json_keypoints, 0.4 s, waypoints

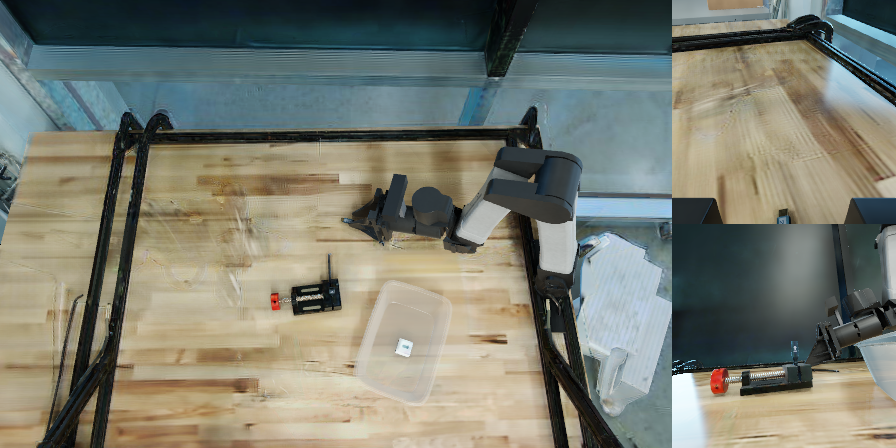R 397 -147 20, 92 -29 -25, -30 -95 0, 23. Camera 444 312 1067, 0 -40 -92, -100 1 0
{"arm": {"points": [286.5, -112.4, 50.2, 403.8, -126.3, 19.8, 391.0, -167.4, 19.8]}}

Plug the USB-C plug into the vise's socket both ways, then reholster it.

{"arm": {"points": [292.5, -115.3, 37.4, 410.3, -127.3, 7.8, 397.8, -169.6, 8.0]}}
